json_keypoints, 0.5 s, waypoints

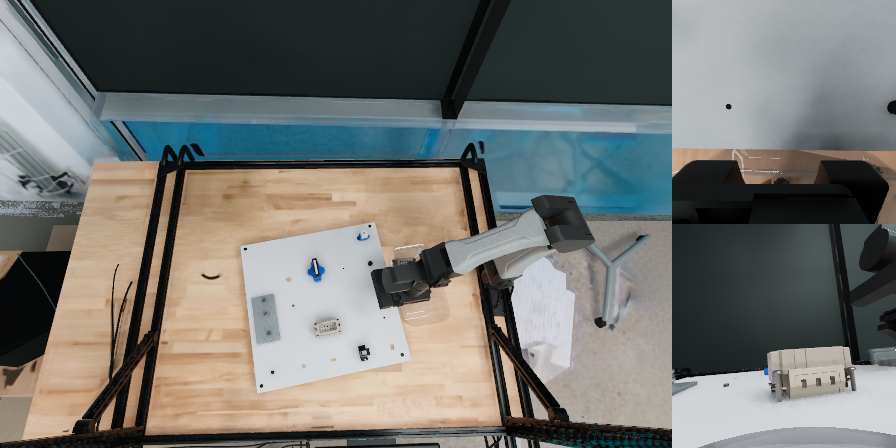R 219 40 19, 19 4 -98, 20 -98 0, 25. Camera 451 302 1063, -2 -41 -91, -100 1 2
{"arm": {"points": [196.6, 35.1, 136.8, 214.7, 61.5, 19.0, 223.6, 17.5, 19.1]}}

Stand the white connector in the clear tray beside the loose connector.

{"arm": {"points": [198.8, 37.2, 180.6, 216.4, 63.7, 62.7, 225.6, 18.8, 62.9]}}
